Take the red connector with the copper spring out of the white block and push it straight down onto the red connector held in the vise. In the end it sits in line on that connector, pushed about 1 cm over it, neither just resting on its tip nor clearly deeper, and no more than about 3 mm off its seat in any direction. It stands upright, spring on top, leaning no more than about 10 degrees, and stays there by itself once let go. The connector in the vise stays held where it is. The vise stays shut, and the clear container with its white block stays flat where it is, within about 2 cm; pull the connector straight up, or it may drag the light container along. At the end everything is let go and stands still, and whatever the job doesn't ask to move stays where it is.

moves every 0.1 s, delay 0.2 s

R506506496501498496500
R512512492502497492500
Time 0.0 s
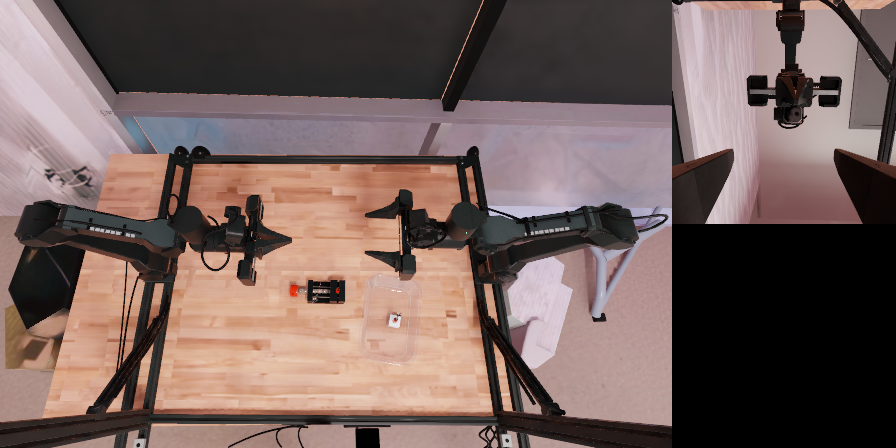C567 R523691326400509504496500400080

R521520486503495486492
R527526482504493482492
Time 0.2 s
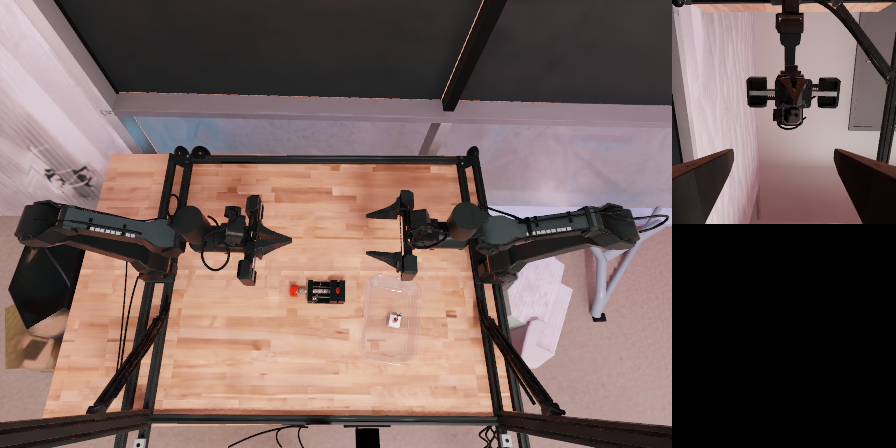C567 R526694324401516501499501400079

R532531478505491479489
R535536476506491477493
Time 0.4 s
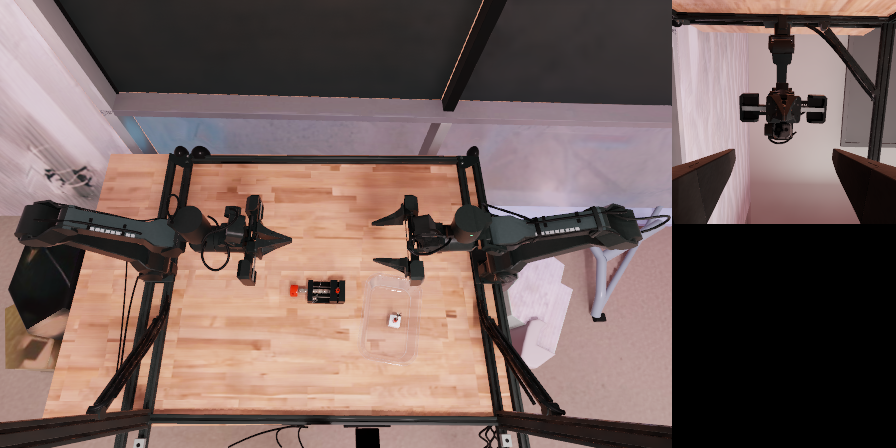C567 R530698321403525498503503400073

R536538475506491476490
R535538475506491475493
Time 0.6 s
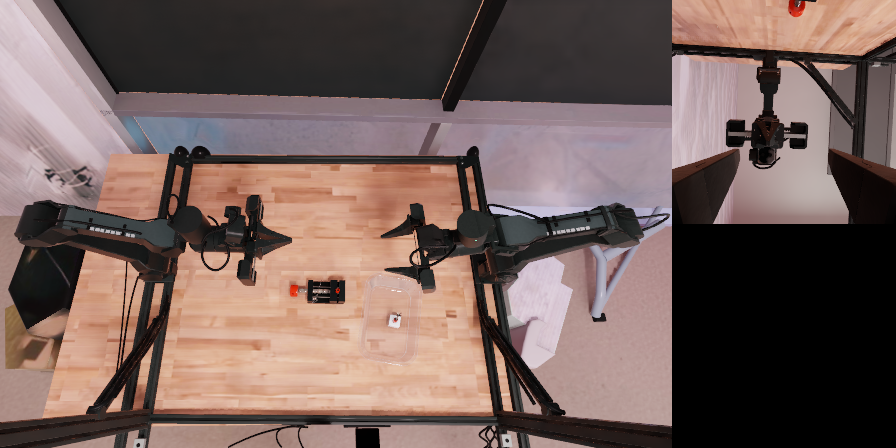C567 R537706315409541492511505401067

R533539476506490476489
R532541476505490476493
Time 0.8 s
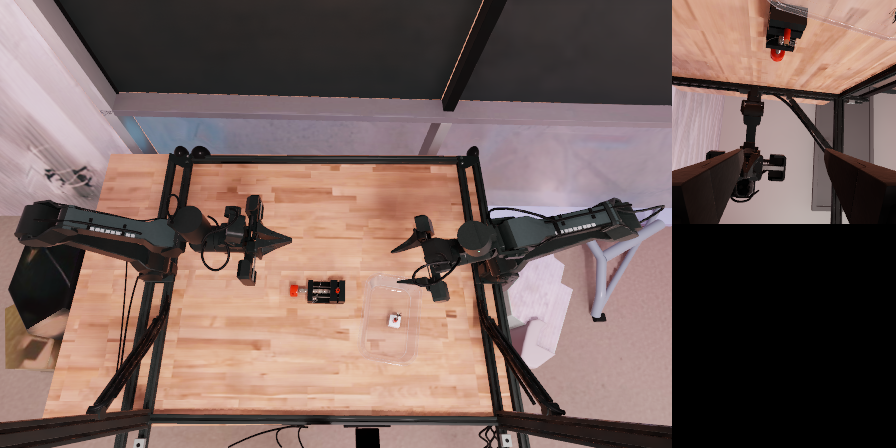C567 R546715309421559488520507402059

R527544477505491475489
R524546477506491475493
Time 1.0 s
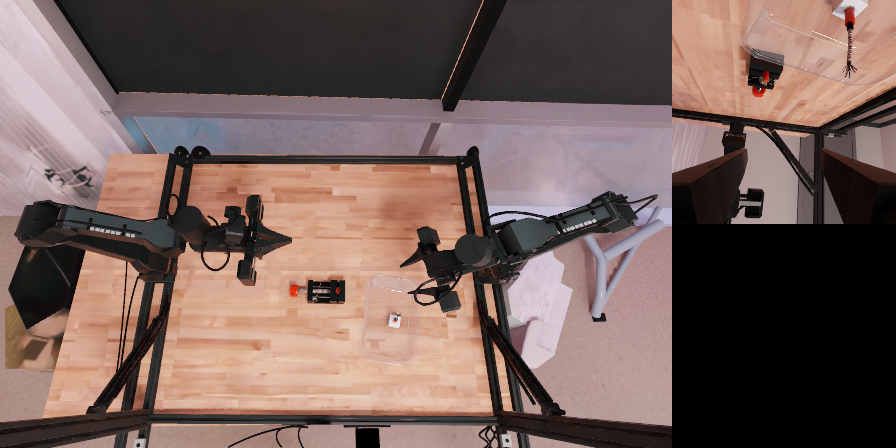C567 R553724304433573485528506404053

R514544481505491478491
R507542484505492481494
